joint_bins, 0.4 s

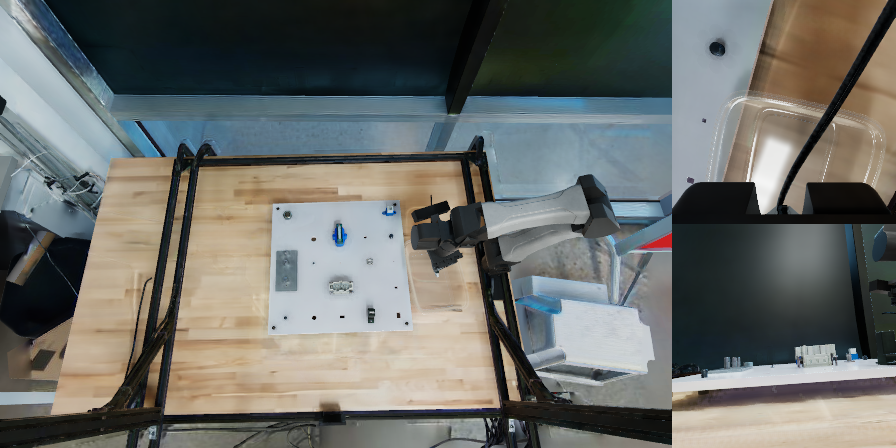R joints 2 67 46 -64 7 73, 175 28 80, 9 -11 -99, -95 -32 -5, 6. Camera 439 317 1078, 0 -39 -92, -100 2 -1

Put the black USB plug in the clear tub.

120 141 114 146 122 134 0
